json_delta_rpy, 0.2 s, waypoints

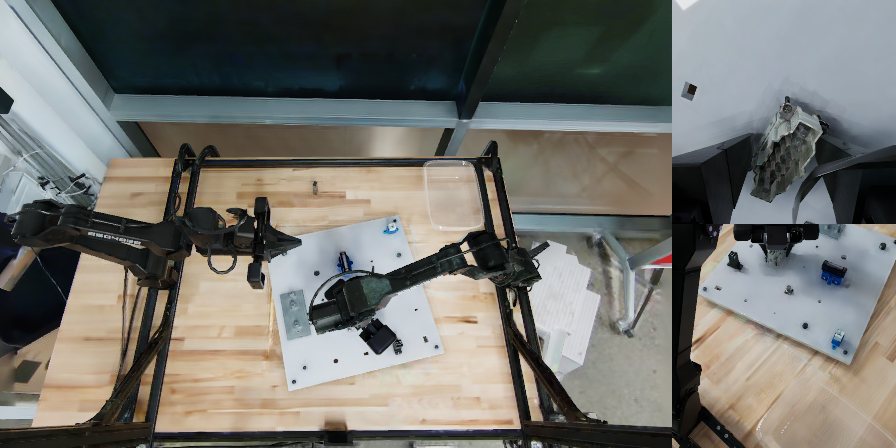R 406 123 43, -4 -1 -100, 67 -74 -2, 44. Camera 466 316 1010, 0 -43 -90, -100 0 0

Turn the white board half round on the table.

{"arm": {"position": {"x": -11.3, "y": -3.8, "z": 4.0}, "rotation": {"roll": 0.6, "pitch": -0.6, "yaw": 10.7}, "grip": 0.00}}
